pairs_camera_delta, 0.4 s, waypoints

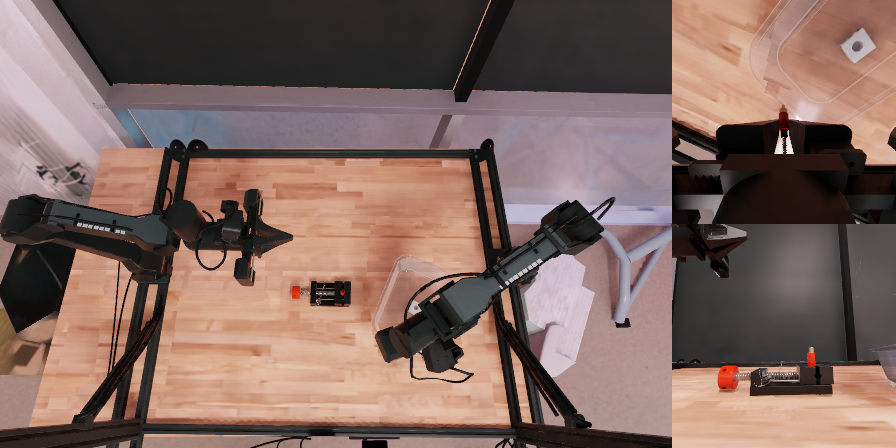R 158 261 899, -20 53 82, 91 -21 36, 10. Camera 1025, 3 -40 -92

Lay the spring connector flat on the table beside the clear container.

position x=-16 y=+35 z=-3 rotation rx=+17.7 ry=-10.4 rz=-7.3 grip=-10
